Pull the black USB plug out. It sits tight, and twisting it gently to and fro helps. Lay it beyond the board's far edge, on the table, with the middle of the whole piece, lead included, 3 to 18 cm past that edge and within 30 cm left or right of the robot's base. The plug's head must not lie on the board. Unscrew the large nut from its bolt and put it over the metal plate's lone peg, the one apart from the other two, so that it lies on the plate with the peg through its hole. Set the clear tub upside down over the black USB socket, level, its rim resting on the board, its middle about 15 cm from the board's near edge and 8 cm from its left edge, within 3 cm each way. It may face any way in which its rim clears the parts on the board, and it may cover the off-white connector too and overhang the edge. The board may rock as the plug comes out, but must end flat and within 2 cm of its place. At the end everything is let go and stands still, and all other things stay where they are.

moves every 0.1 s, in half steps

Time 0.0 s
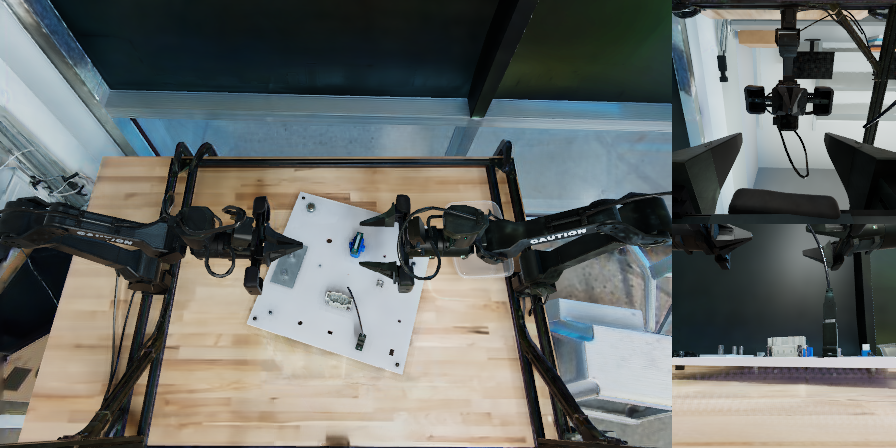C564 R511681333400507503497501400080

R511522483499504497490
R525540465498508493490
R528548462498510493494
R527546463498510493489
R530550462498512493489
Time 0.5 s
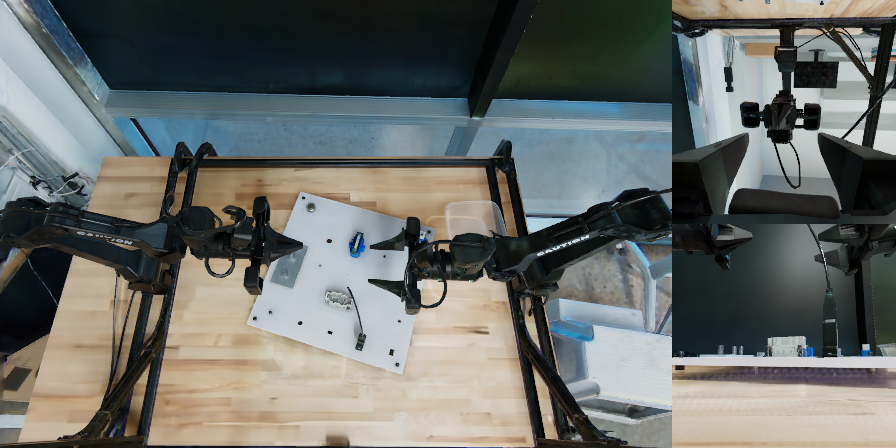C564 R517691324401512509491501400064

R529546460498510493493
R522548459498510493489
R519554458498510493489
R517548462498510493493
R511546461498510493494
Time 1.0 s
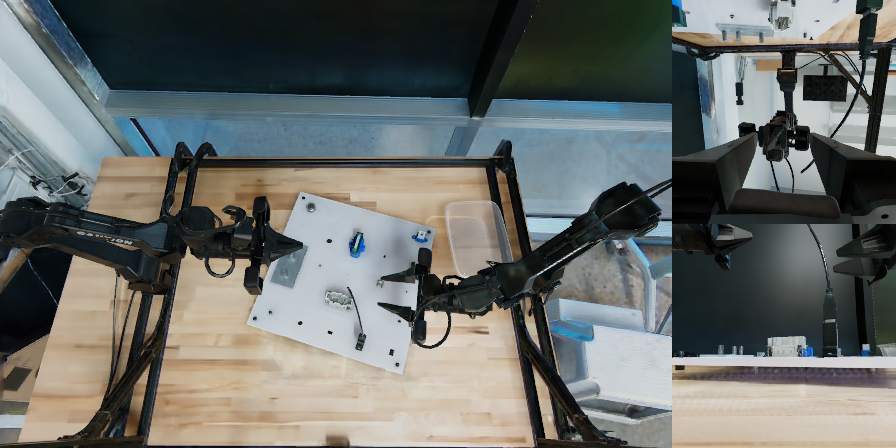C564 R522703314403519517483501402050

R507552455498510493495
R504548457498508495500
R497546458498508495500
R493548458498508495500
R491544458500508496500
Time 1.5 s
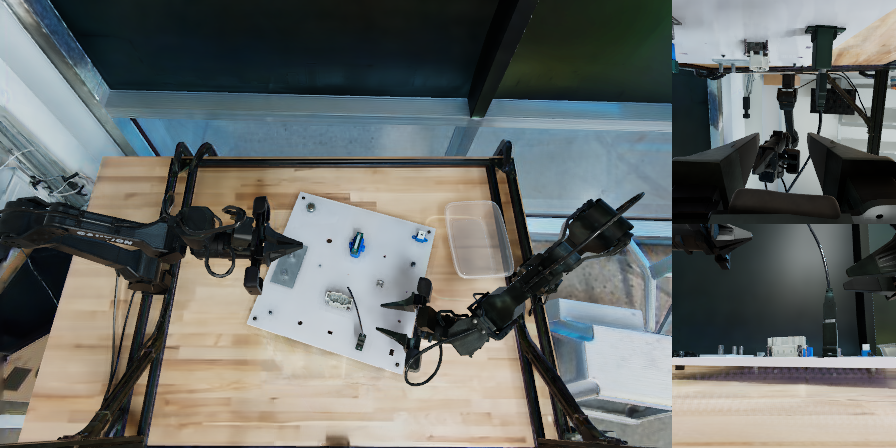C564 R522716304406524524476502403046

R493526474
R495520479499504497492
R495522479499504497492
R493522478
R496518483498502499500
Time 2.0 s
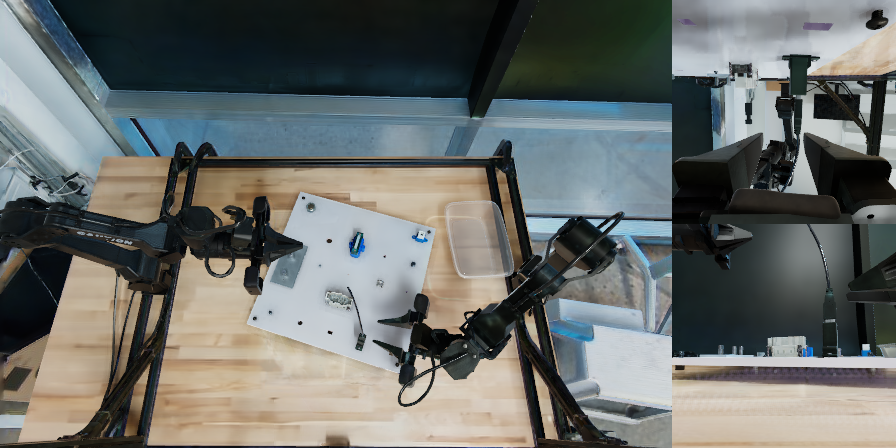C564 R521722298407526527473502404039

R498512484
R498510489498502499500
R497510490
R497508490501502498500
R497508492
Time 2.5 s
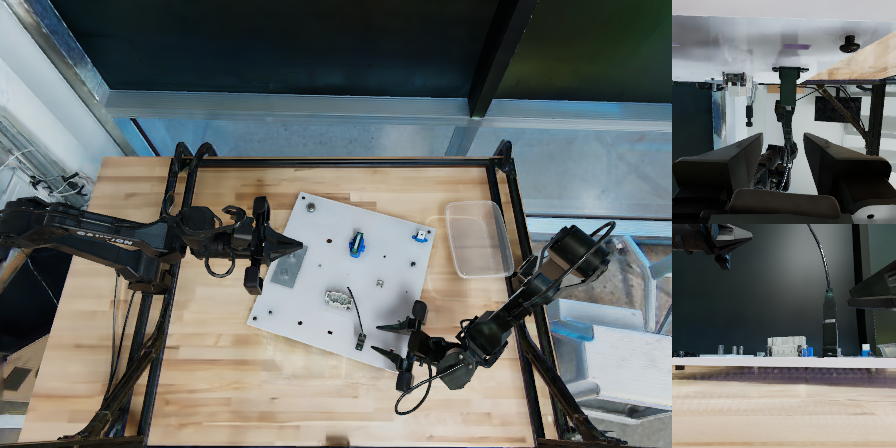C564 R520724296408527528471502404039

R497508490
R498506493
R500502496
hold
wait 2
R485502505498502499495
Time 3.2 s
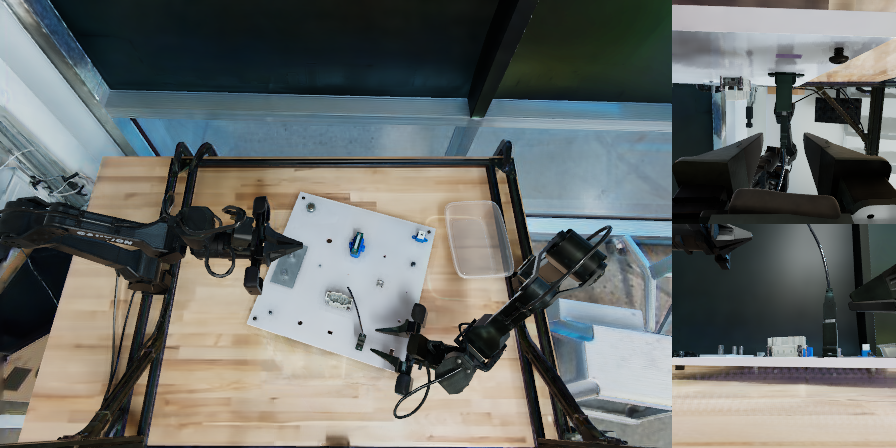C564 R519726295408527529471502404038

R475504510500502500495
R473504509
R486504503
R488504504498498499494
R485502505498500499494
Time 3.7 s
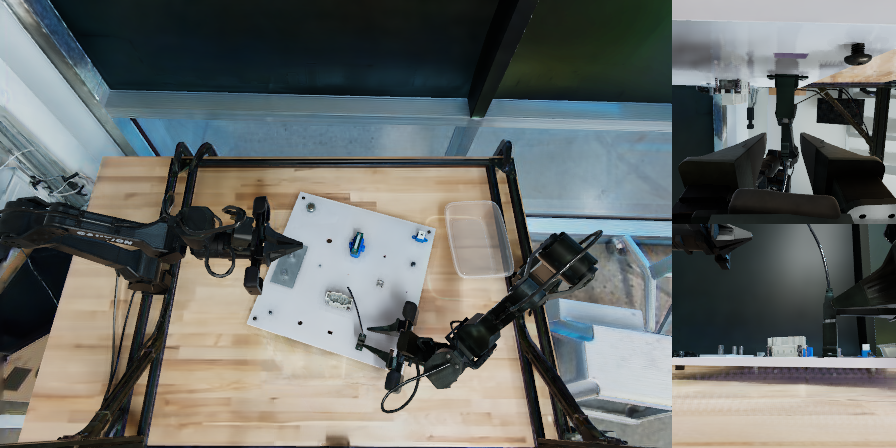C564 R515727297408528529470502405031

R486504503
R489500502
R490502505
R488502504
R489502502
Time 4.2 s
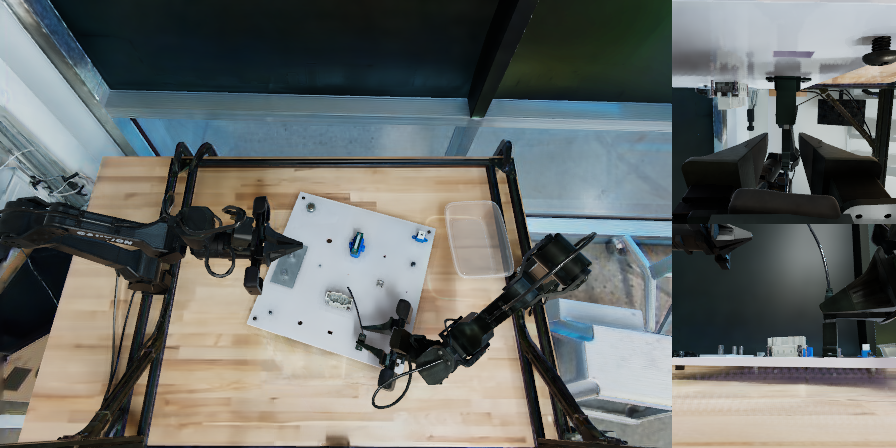C564 R512727298409528529470501405029

R494502500
hold
hold
hold
hold
R500498500500498500472
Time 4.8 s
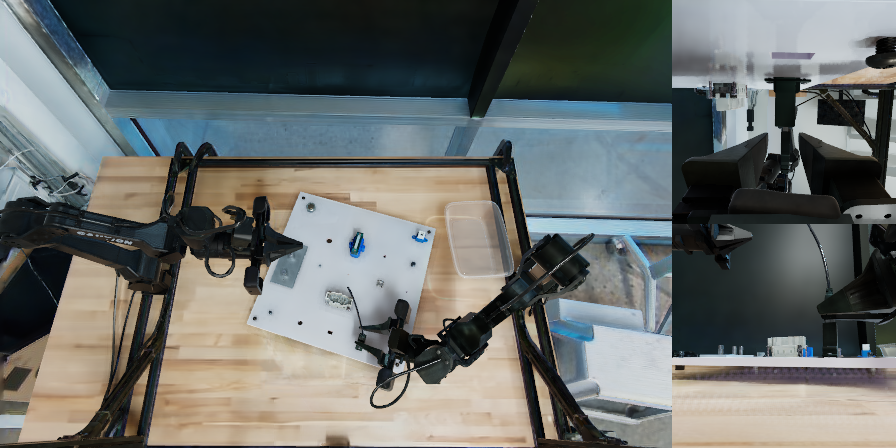C564 R511728298409528529470502405023

R498498499500498500472
R500500500500500500484
R500500500500500500494
R501500503502500501494
R500500500500500500494
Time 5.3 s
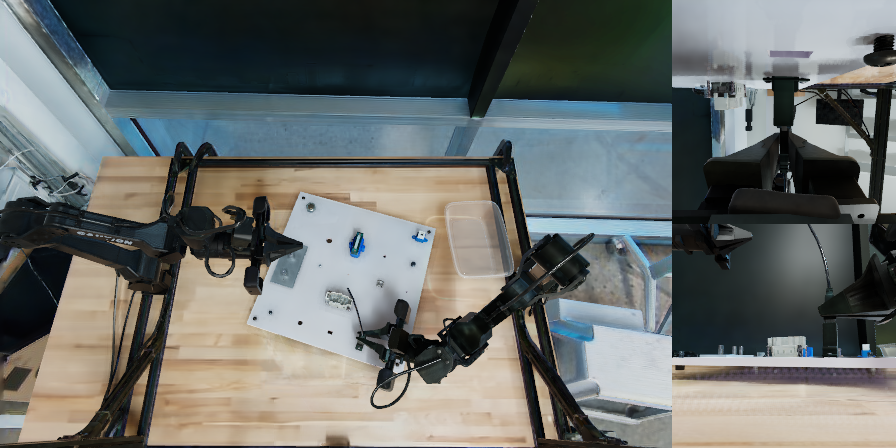C564 R511728297408528528471501404007

hold
hold
hold
hold
R500500500500494500494
R501498498500488500494
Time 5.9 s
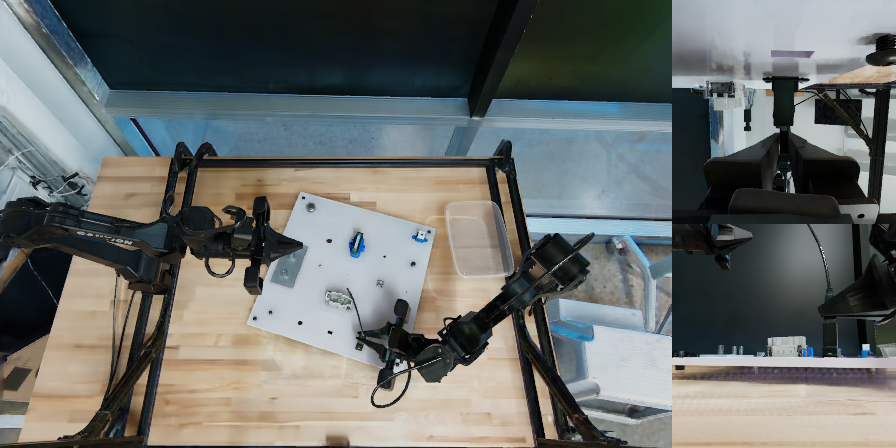C564 R511728297408528526473501404007

R501494503502504501494
R502492501500520500494
R500490500500506500494
R498490499500482500494
R498488499499494502494
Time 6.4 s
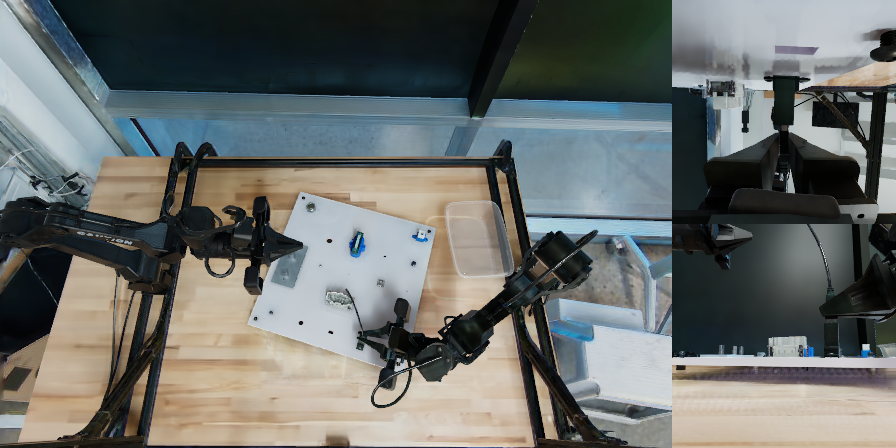C564 R511727297408529526474503404007

R498488499499518504494
R498484499499506504494
R497484497499482504494
R498484499499492502494
R498482499499514504494
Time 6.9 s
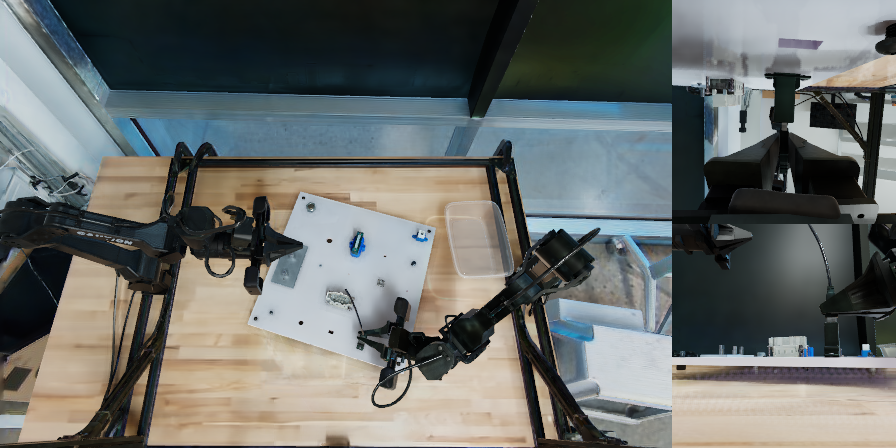C564 R512726298409529528472504404007

R498476499497512503494
R496474500499498504494
R498474499500492500494
R501464498
R501474498
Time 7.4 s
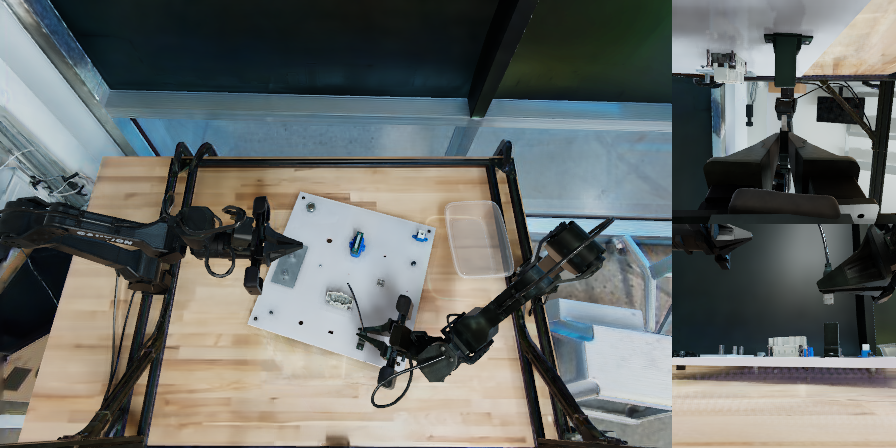C564 R511719298408528529470503405007

R501490498
hold
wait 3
R497496518510494491494
R496492537522488481494
R494492547528484477494
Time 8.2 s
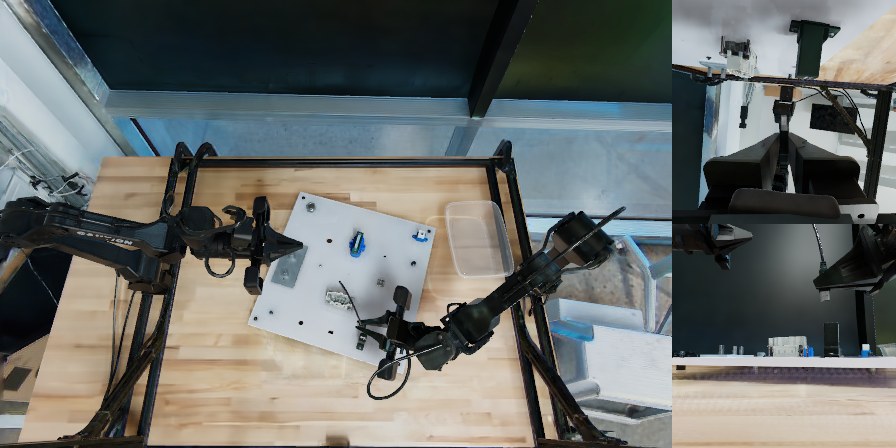C564 R511717302409533527476513404007

R496494548529482475494
R496492548529482475494
R494490547527482476494
R495488545528484479494
R495488545528484477494
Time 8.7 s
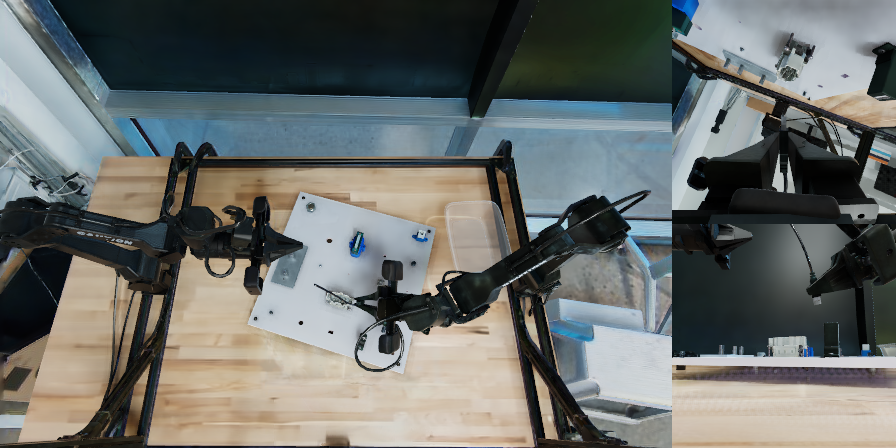C564 R510715314414546523496539408007

R494490547528484477494
R494490549527482476494
R491492550526482478494
R490494552528484479494
R488496560528486479494
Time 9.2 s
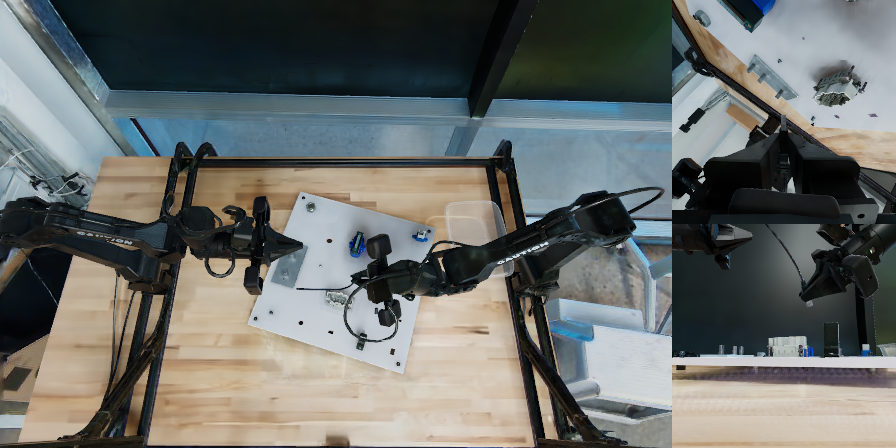C564 R508714327421557523518558421007

R484500563526484478494
R480504567523484479494
R479506569522486481494
R486504542515492489494
R484506541513492490494
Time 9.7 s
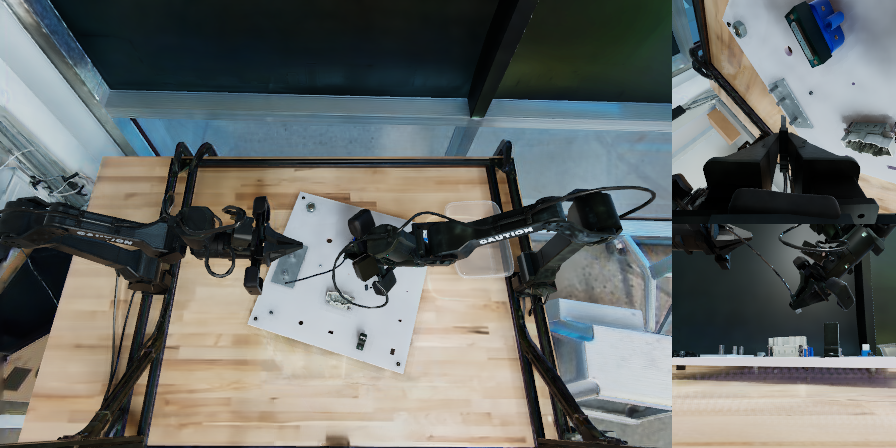C564 R504715342428564526536566434007

R479508554514490486494
R482506553513492488494
R481508548513492490494
R476512557515492489494
R477508558515492489494
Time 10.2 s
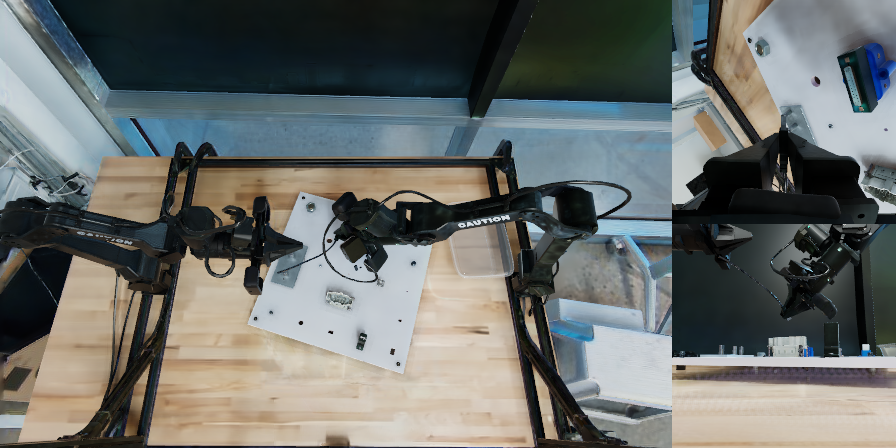C564 R499717356433568528548569446007

R476510555513492490494
R472514560511492489494
R473516564511494489494
R473514564512494492494
R470514561512492492494
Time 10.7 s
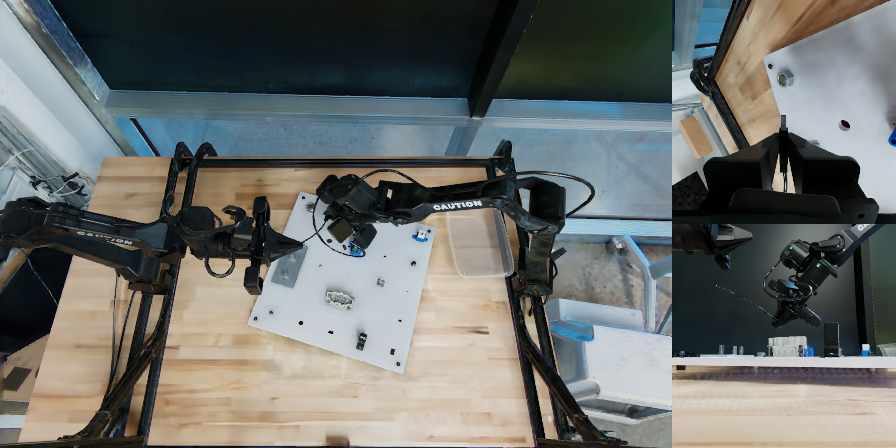C564 R492721371437571531557569455007

R470516566513492490494
R479510543507496494494
R480512541507496494494
R475514553509494493494
R469516567512494492494
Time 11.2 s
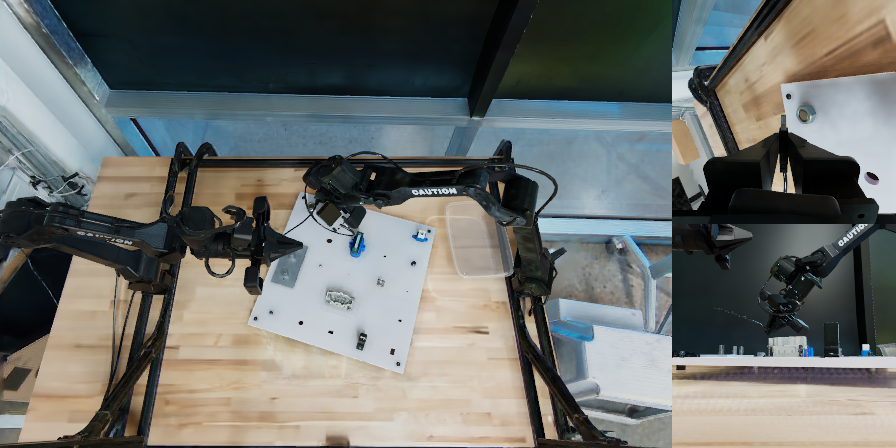C564 R486725385440573534563569464007

R479512543507496494494
R479510543507496494494
R474514554509494493494
R469516567510494491494
R479512543507496494494
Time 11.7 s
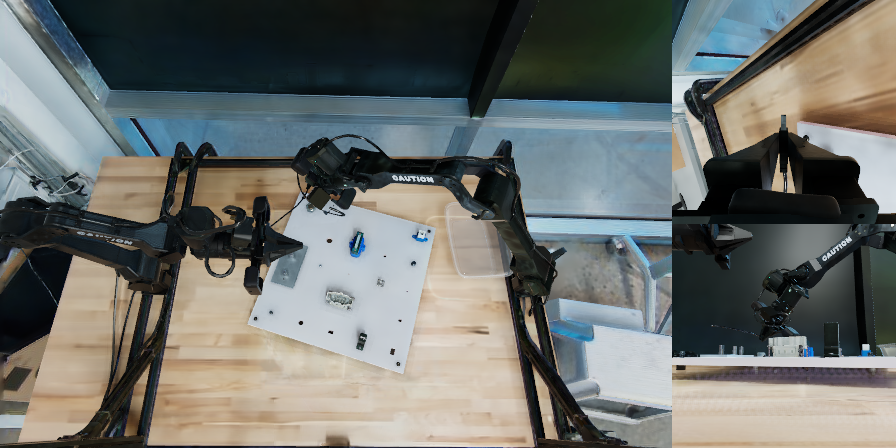C564 R480729398444574536569566471007

R479512543507496494494
R473520552509494493494
R472520562510494491494
R475532548507496492494
R478536534506496496494
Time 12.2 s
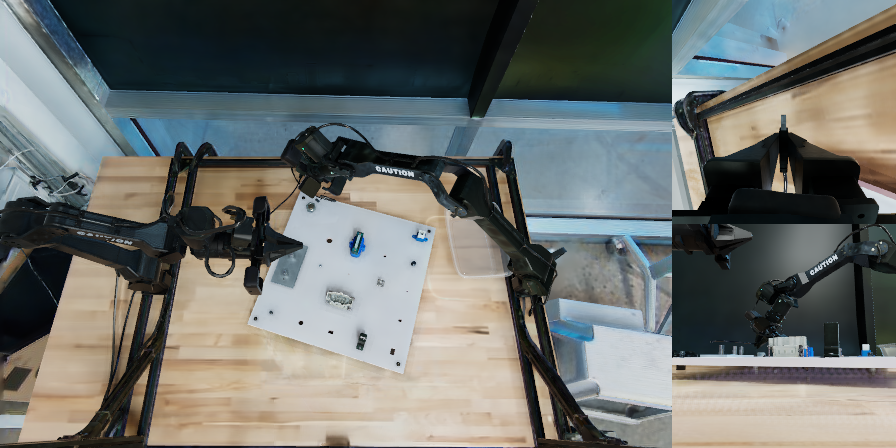C564 R474735409446575538574564479007

R479532526
R489518517
R491516507
R492522503
R492522505
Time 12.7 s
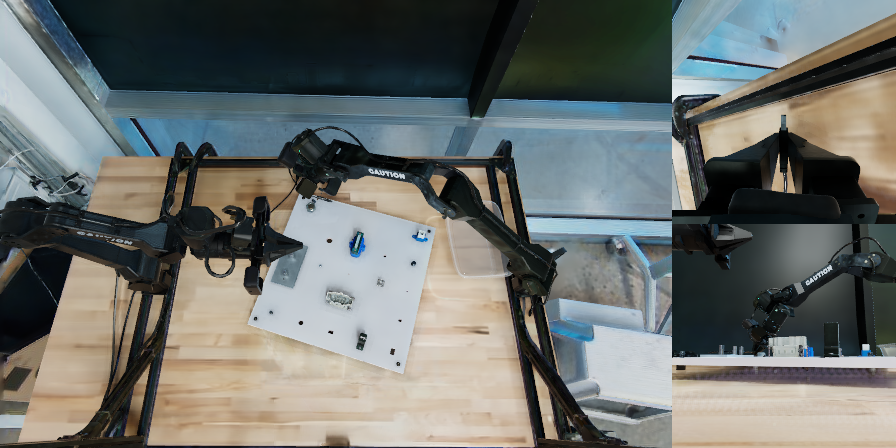C564 R472741413446575539574564480007

R494518504
R495512502
R493512502
R497514503
R497512503
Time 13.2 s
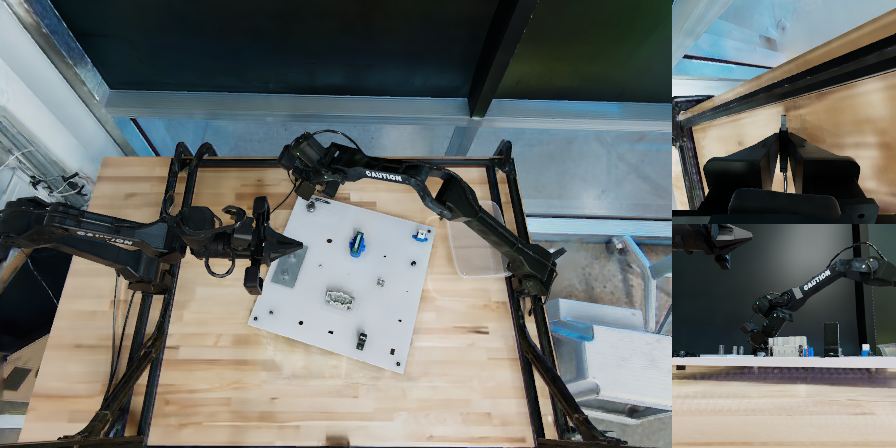C564 R471744413446575539574564480007

R496512500
R496506500
hold
hold
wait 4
R500500500501500498517
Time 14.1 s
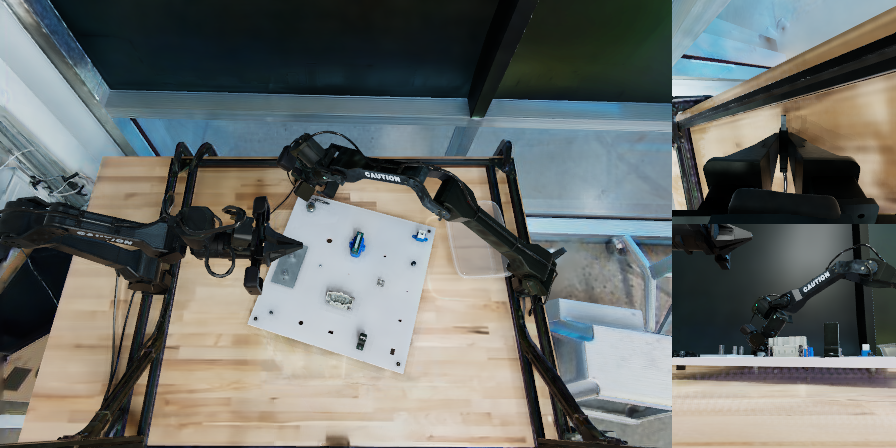C564 R470745413446575539574564480008

R500502500501500498517
R500500500500500500514
hold
hold
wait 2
R517462485
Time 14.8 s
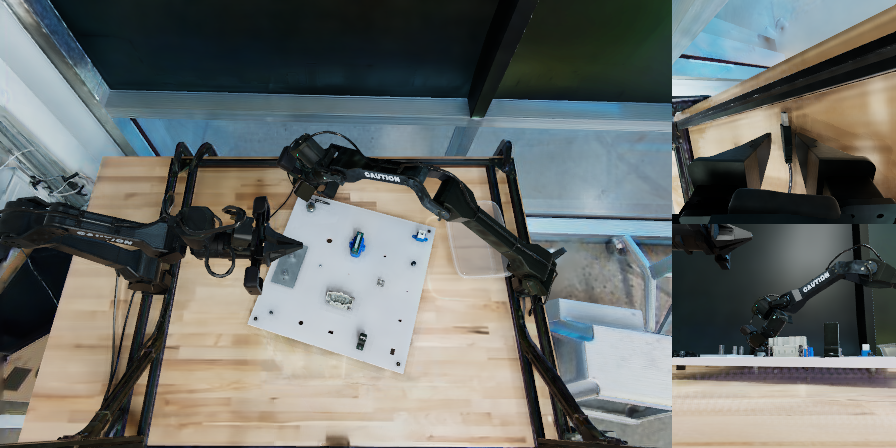C564 R471745413447575538575563480023

R536426473499502502500
R532436474495512509500
R521466480490522515500
R513488484486528520500
R510492487486530520500
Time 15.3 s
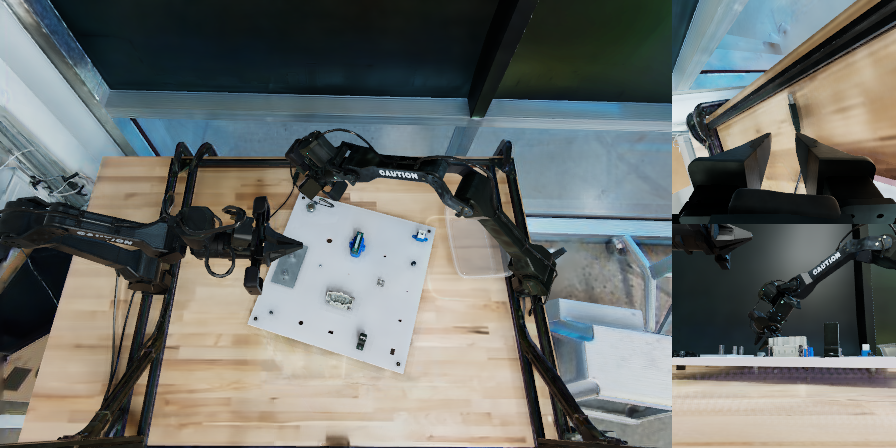C564 R476733408445572542563569465023

R509492488485530522500
R511496489485532522500
R507494488485530522506
R509494488485532522506
R510494487485530522505
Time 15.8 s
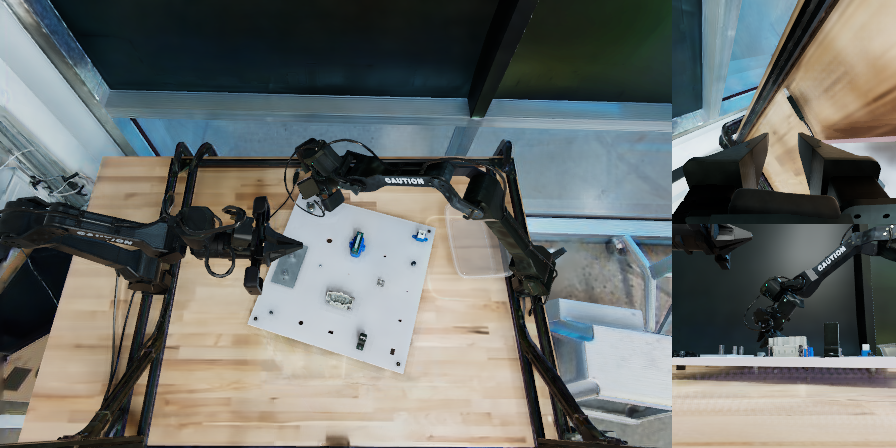C564 R478731405444567549537573442028

R509492488485530522500
R509494488485530522500
R509492488485532522500
R507494488486532520500
R509492488486532520500
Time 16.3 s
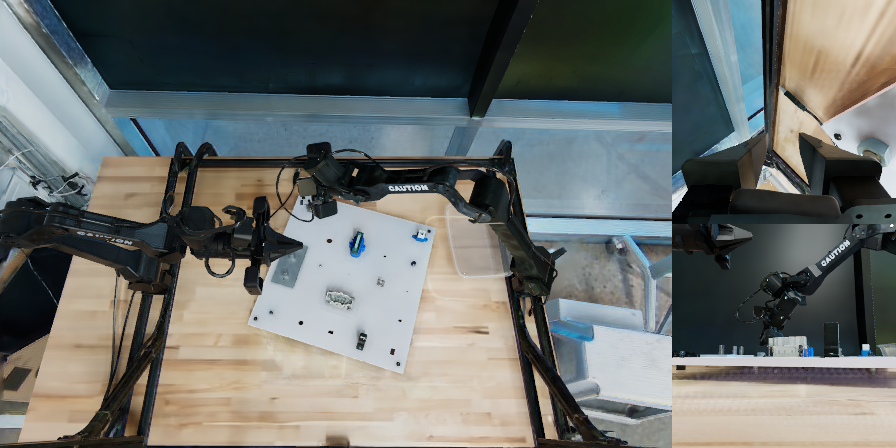C564 R480729402447563556506569428029

R511492489485530522505
R511494489485530522505
R509492488485530522500
R511494489485532522500
R508496486485532522500
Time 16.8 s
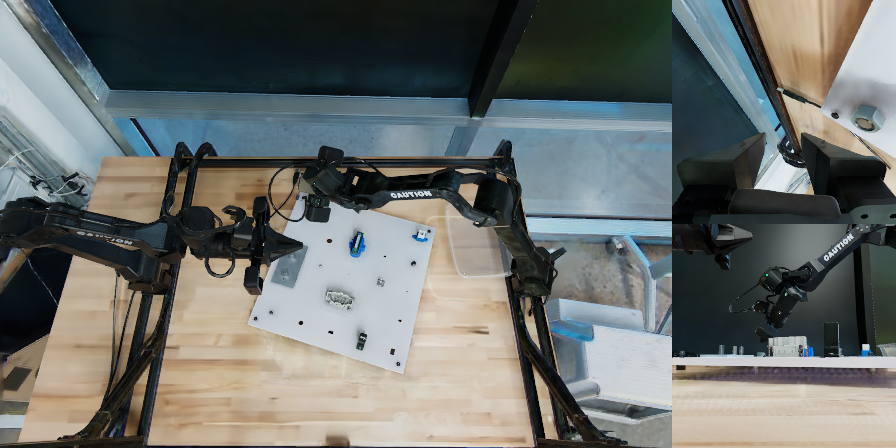C564 R482727399451561562473558423034

R507496488485530522500
R505500487485530522500
R506504485486530520500
R504506484485532522505
R502510484485530522505
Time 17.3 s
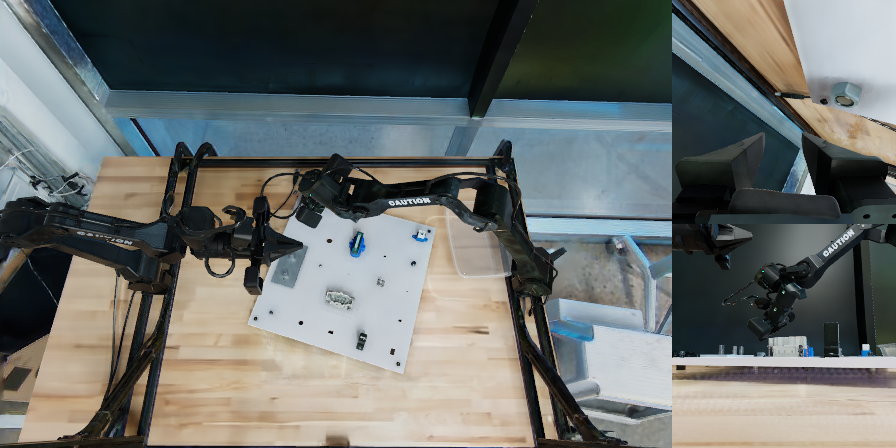C564 R483727395457560567444540428037

R500514483485530522500
R498514482485530522500
R497516480485532522500
R495520479486532520500
R495520481488528521500
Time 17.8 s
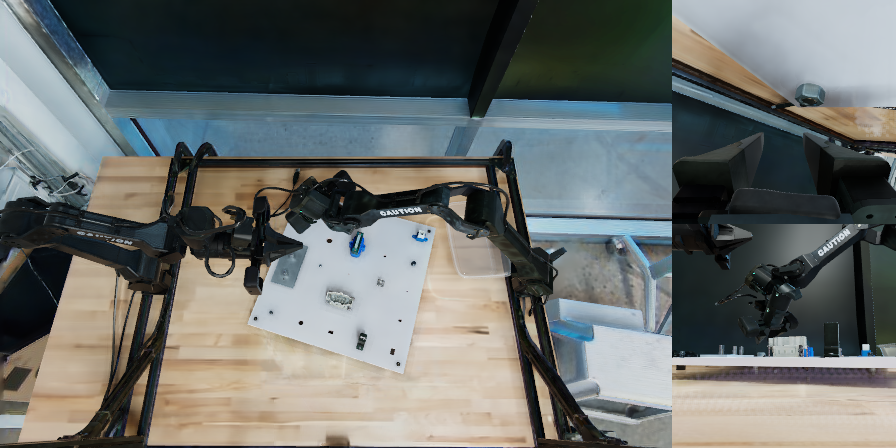C564 R483731390465561571420520443038

R496516483489524517500
R498514489490520513500
R498508493495510507500
R498506495495508507500
R498510493495510507500
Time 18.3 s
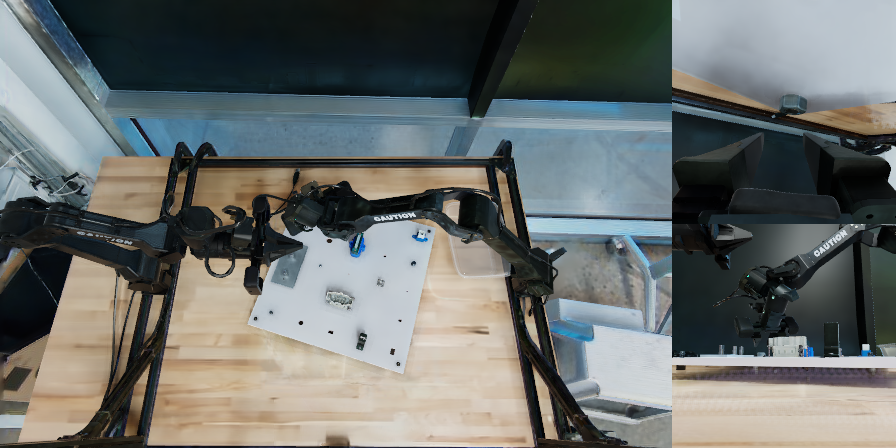C564 R482733388469563571412509453038

R499510491495512509500
R497510490495512509500
R498510493495514509500
R500506496496508505500
R499504497
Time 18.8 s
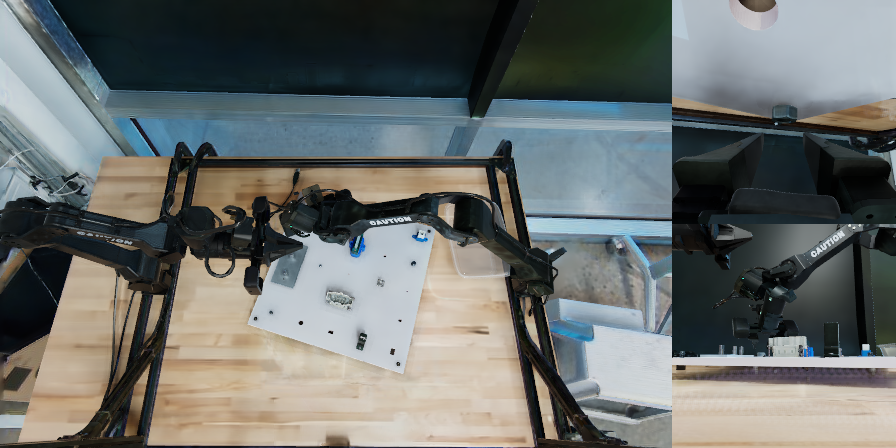C564 R482735386471564572408502461038

hold
hold
hold
R499508502
R502520501
R502522501
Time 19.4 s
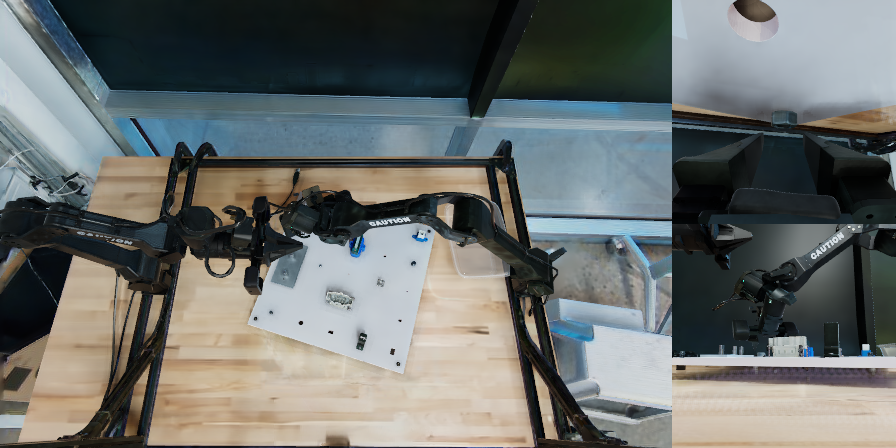C564 R482737386471563572408502461038

R501512498
R502512501
R502512501
R503516499
R504514501
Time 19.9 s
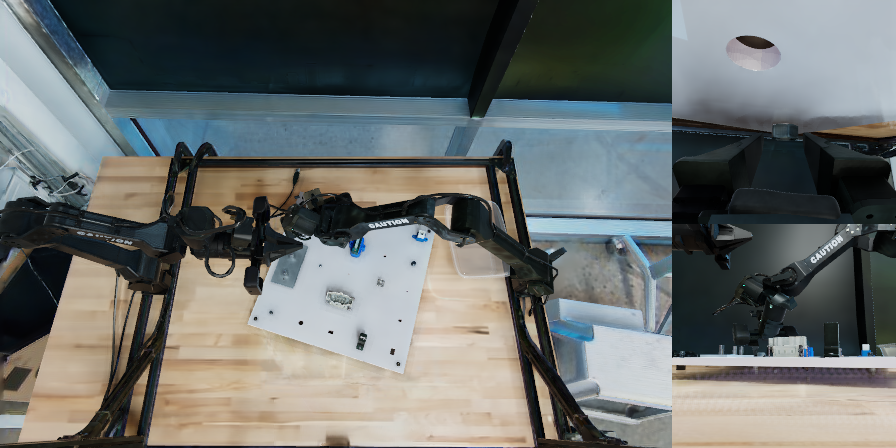C564 R482740386471563572408502461038

R502512501
R502510501
R502504501
hold
R502504501
hold
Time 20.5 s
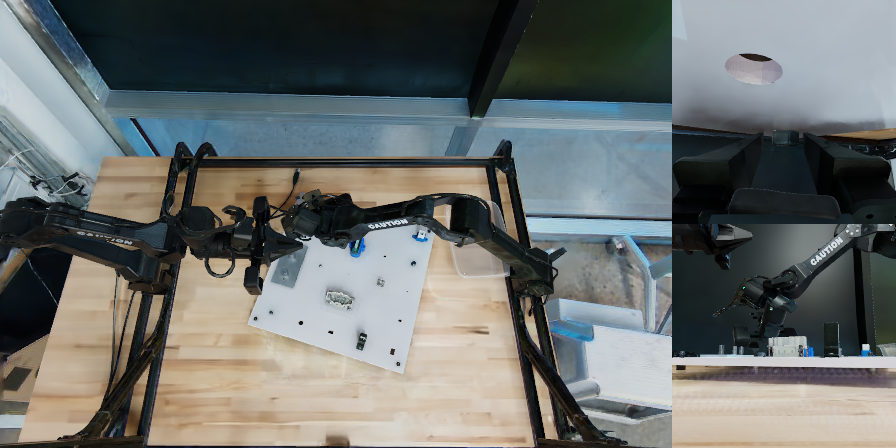C564 R482741386471563572408502461038

R501502498500500500462
R502502501500502500462
R500500500500502500476
R500500500500500500477
R501502498500500500477
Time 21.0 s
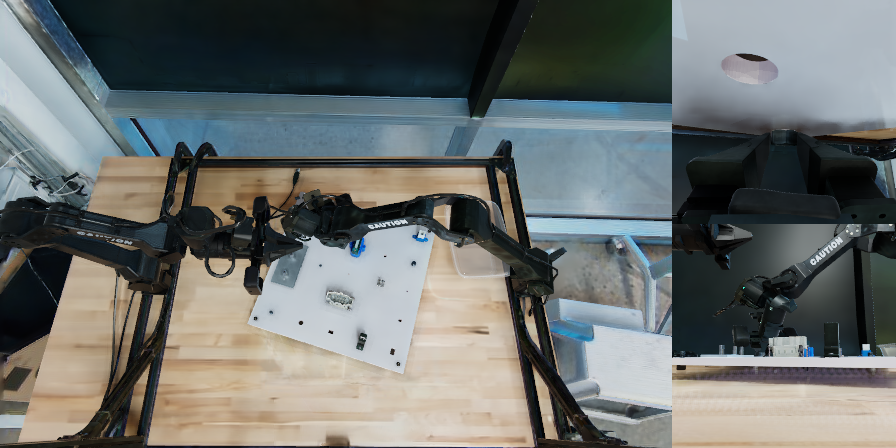C564 R482741386471563572408502461025

R502502501500500500477
hold
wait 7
R500500500500484500490
R499498502500468500490
R496494499500458500490
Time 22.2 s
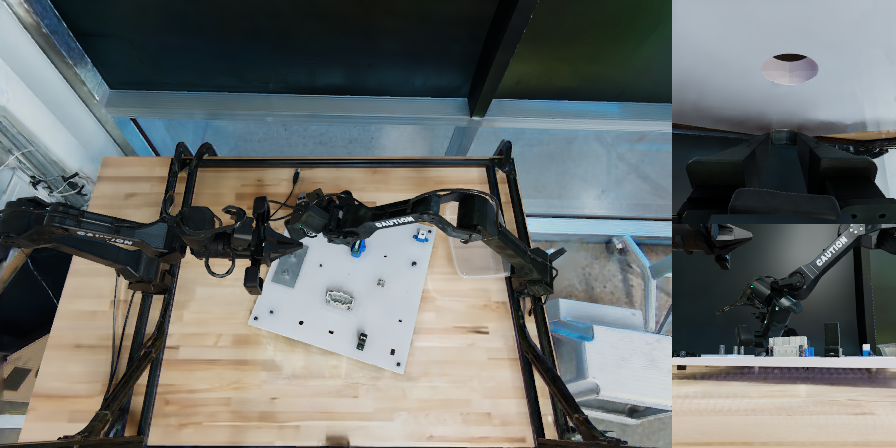C564 R482741386461564567414502449025

R497494501500458500490
R497496501500458500490
R498496499502458501490
R498496499501458503490
R497492501501458503490
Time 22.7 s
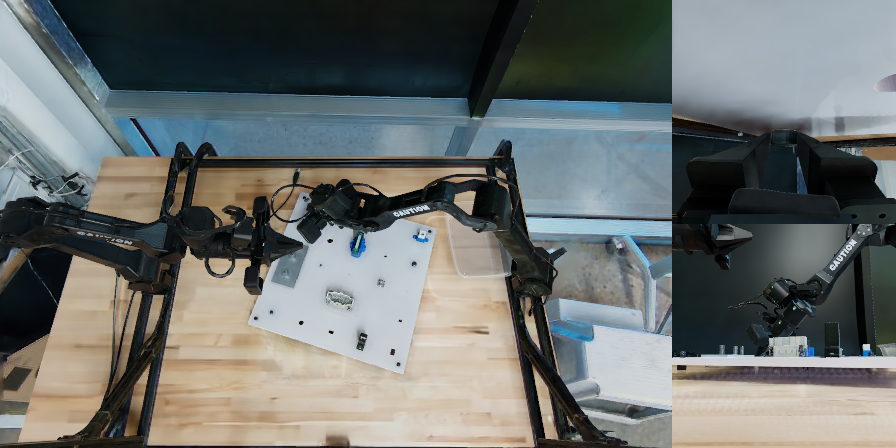C564 R482741385439564547439500421025

R497494501500458500490
R498494499500458500490
R500494500500458500490
R498496499499458502490
R498494499501458503490
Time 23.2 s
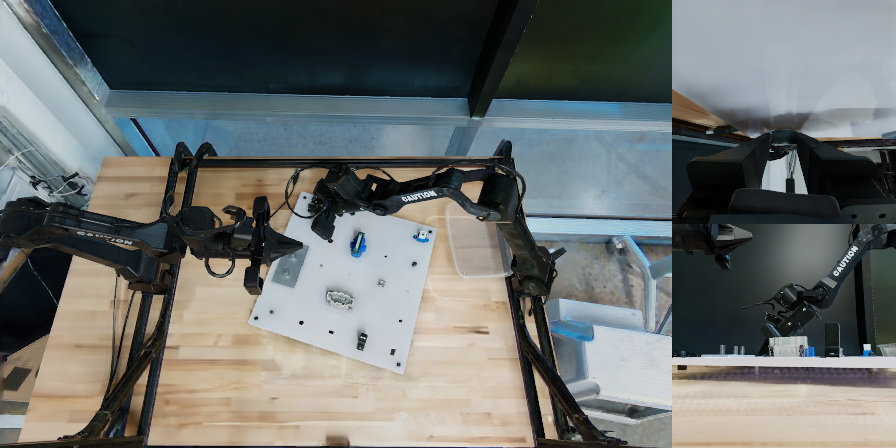C564 R482741385426564521471499404025

R499496502502460501490
R498494499502458501490
R497490501499458502490
R497490501499458502490
R497490501501460503490
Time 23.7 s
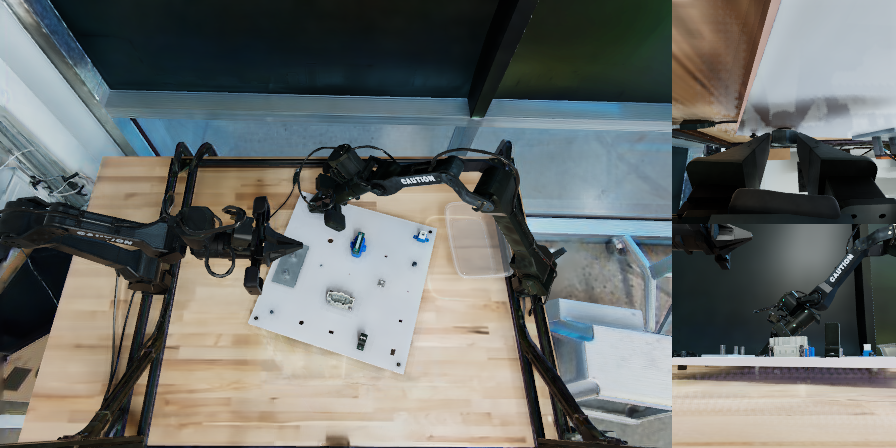C564 R482740385423564493507497400025

R498492499502460501490
R499492502502458501490
R499484502501474503490
R499476504501492503490
R499464504
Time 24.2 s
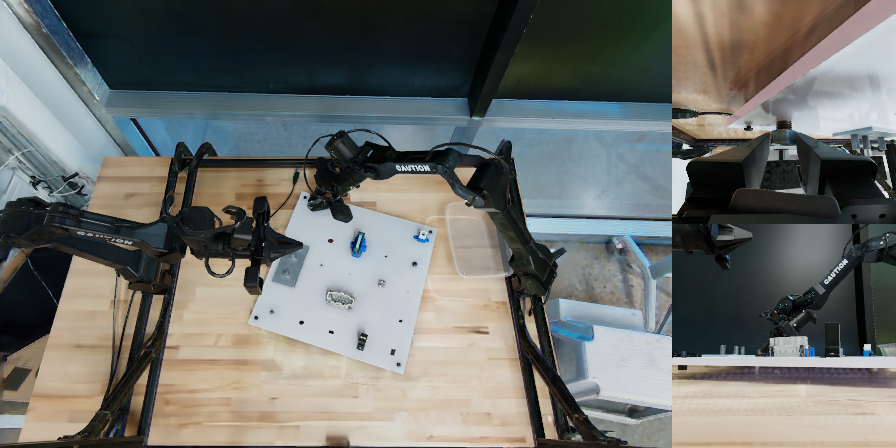C564 R482738384427564476529496404025

R497452503
R497464503
R497482501
R497492501
R497494501
R499494504
R497494503
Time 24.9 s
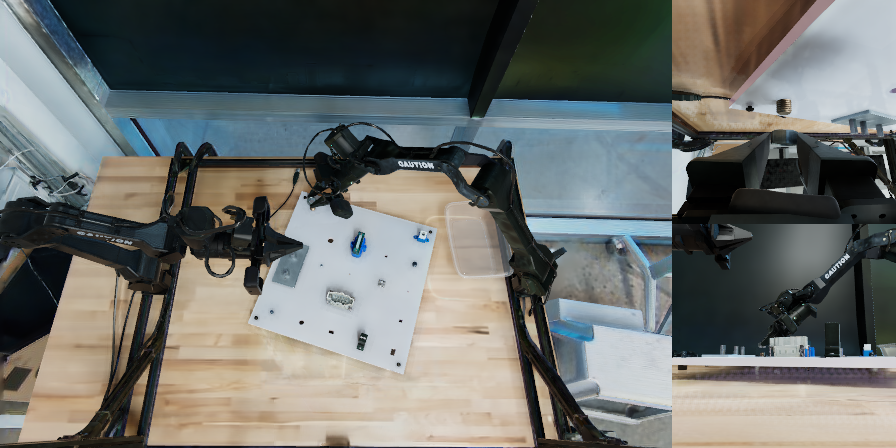C564 R482733385426563476529497404025

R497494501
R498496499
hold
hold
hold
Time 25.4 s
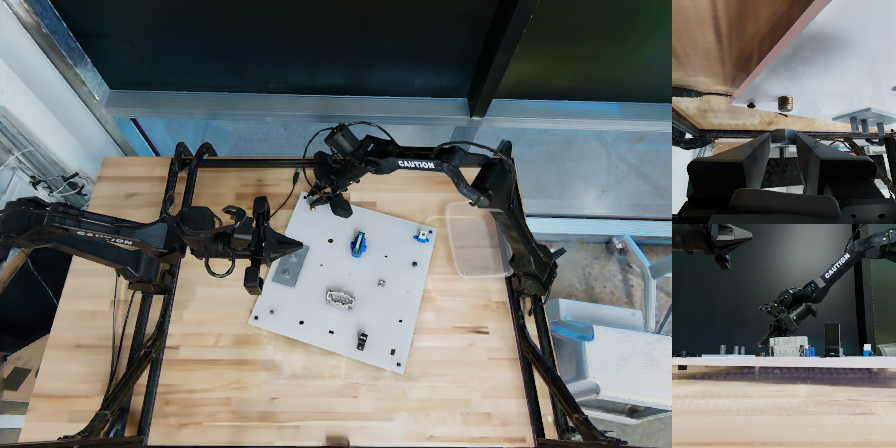C564 R482732385426563476528497404017

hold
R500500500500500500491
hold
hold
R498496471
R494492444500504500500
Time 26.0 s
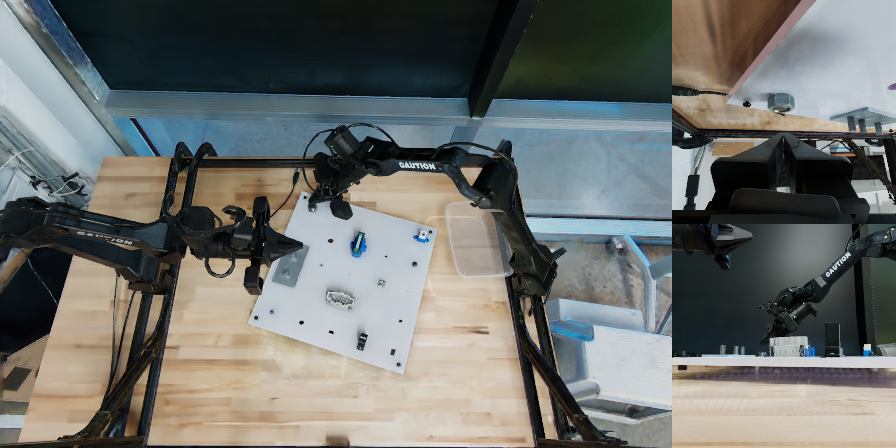C564 R481732382426563477528498404000

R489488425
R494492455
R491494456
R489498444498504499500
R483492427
